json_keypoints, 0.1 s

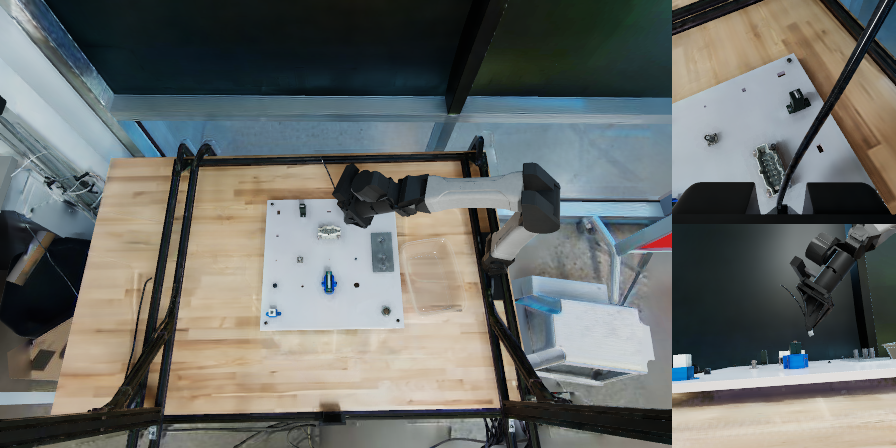R 405 -98 120, 67 -19 -72, -39 -91 -12, 6. Camera 439 317 1078, 0 -39 -92, -100 2 -1
{"arm": {"points": [324.8, -75.2, 206.4, 410.0, -86.7, 121.7, 400.1, -110.1, 118.7]}}

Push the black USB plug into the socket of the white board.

{"arm": {"points": [350.9, -101.6, 205.4, 443.6, -107.8, 128.8, 438.8, -127.2, 127.2]}}
